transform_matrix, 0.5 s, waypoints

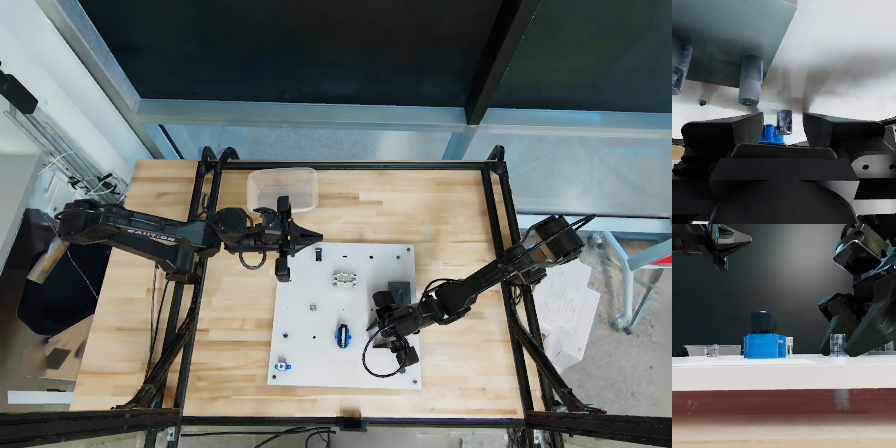R 406 168 39, 69 23 -69, -32 95 -1, 40. Camera 500 314 1046, 0 -42 -91, -100 1 0
matrix: -0.647 -0.323 0.691 0.406 -0.232 0.946 0.225 0.168 -0.726 -0.015 -0.687 0.039; gripper: 0.040

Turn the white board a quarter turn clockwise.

matrix: -0.644 -0.369 0.670 0.408 -0.269 0.929 0.252 0.160 -0.716 -0.018 -0.698 0.073; gripper: 0.046
